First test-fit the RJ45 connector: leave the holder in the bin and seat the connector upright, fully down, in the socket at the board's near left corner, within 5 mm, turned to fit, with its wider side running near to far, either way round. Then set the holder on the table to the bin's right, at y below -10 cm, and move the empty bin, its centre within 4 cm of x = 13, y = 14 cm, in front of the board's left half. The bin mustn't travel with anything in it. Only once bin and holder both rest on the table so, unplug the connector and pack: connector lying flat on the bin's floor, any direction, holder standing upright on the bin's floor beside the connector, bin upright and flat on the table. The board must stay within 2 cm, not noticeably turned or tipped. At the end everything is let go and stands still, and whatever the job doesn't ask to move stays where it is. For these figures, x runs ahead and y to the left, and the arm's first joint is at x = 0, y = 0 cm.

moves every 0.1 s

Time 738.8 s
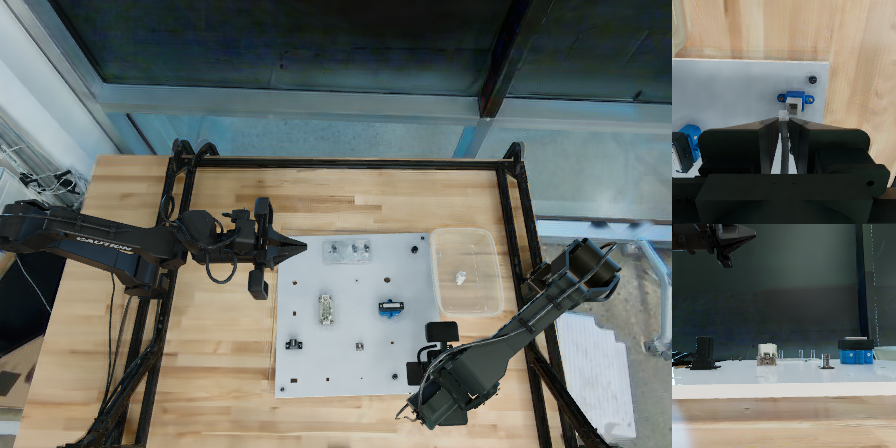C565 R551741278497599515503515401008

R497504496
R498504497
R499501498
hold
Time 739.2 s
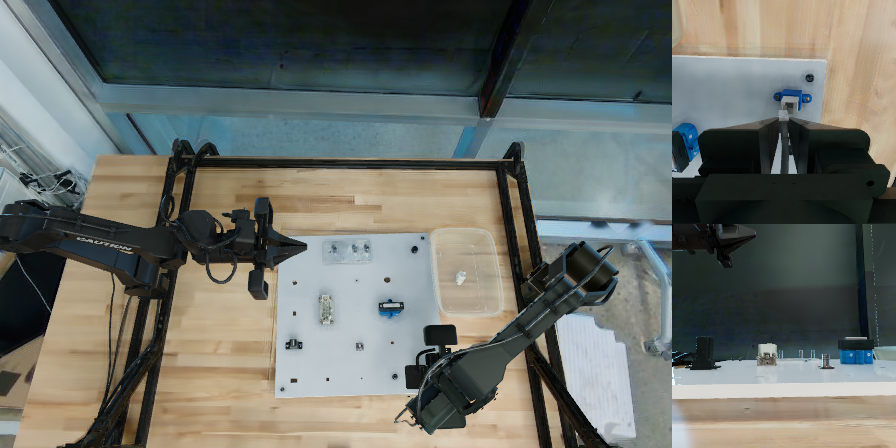C565 R550742277497599516504516401008

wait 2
R500503499503499506492
R501506499505498511492
R502507499505498512492
R502506499504498510492
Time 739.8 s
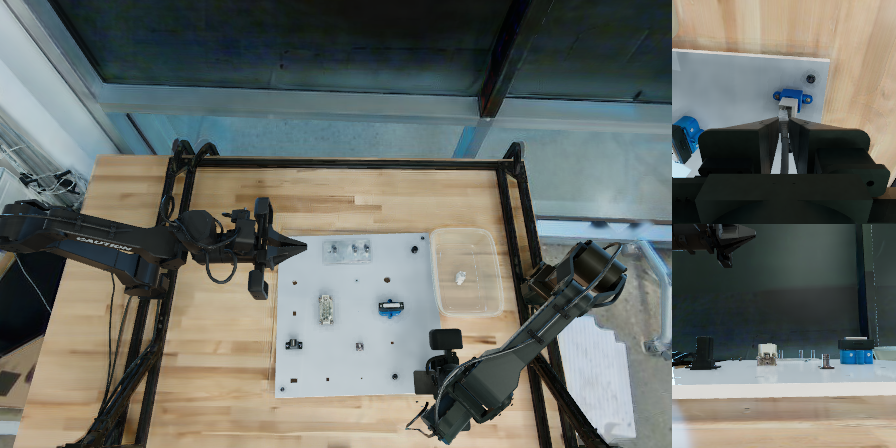C565 R551744276484596521504522403008

R503504498502499506492
R504502497
R505501497
R506501497
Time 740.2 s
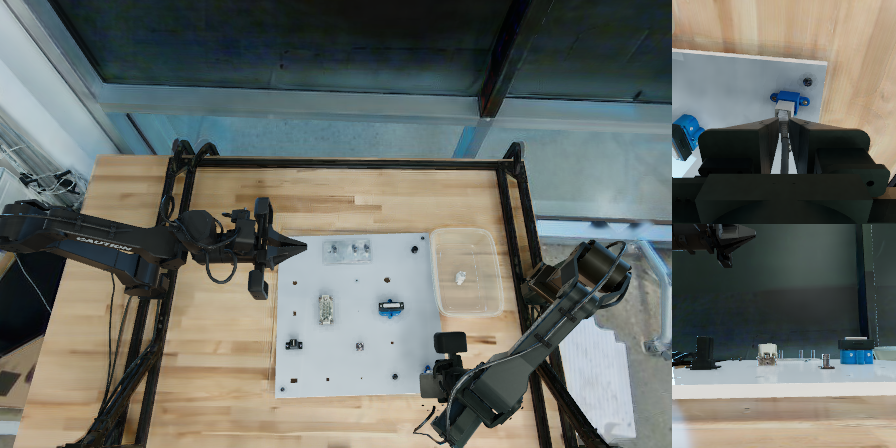C565 R552745275479595523503524403008

R503502498497500497492
R502502499494500494492
R501502500490500490492
R500502501489500488492
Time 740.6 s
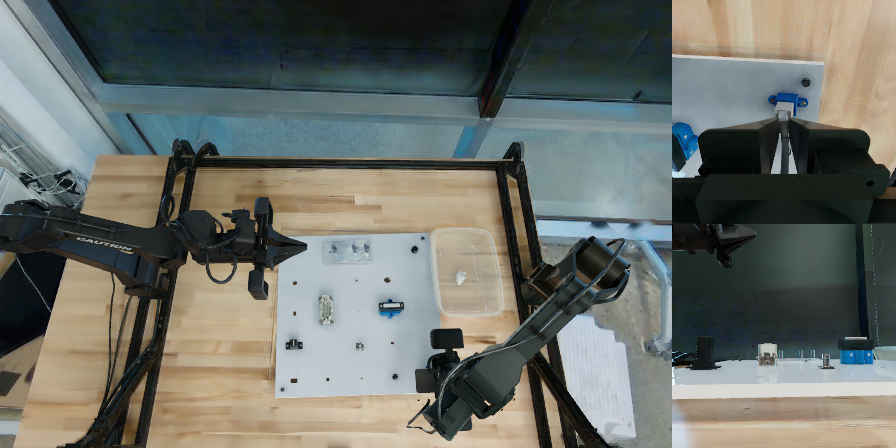C565 R552745276487598514504515401008

R500502501488501488492
R500501501488501489492
R500503501492500492492
R499505500496499496492
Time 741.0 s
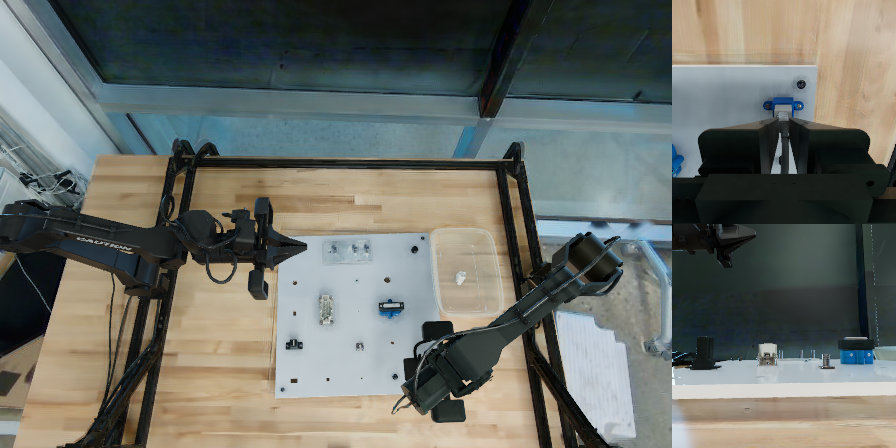C565 R551746276500600501503501400008

R500505500
R500505500
R499505501
R499506501
